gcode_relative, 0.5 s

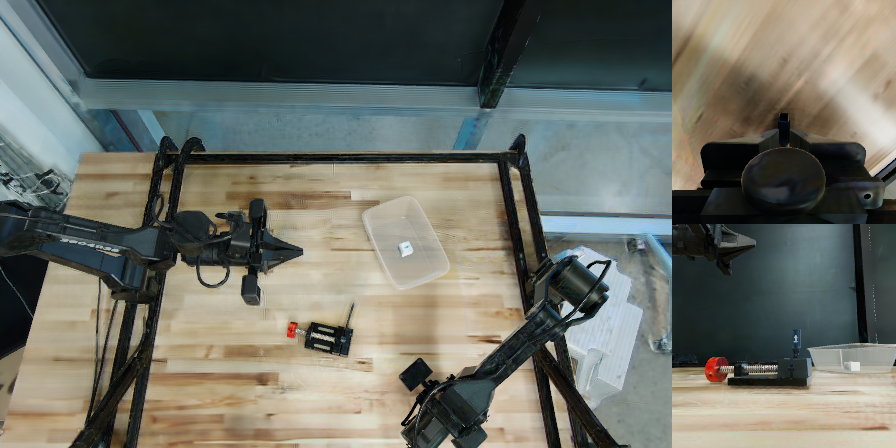R 264 250 14, -1 0 -100, -63 78 0, 10. Camera 468 304 1028, 0 -43 -90, -100 0 0

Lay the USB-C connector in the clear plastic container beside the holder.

G91 G1 X5.3 Y-33.5 Z53.2 A0.1 B-0.5 C4.7 S4.0
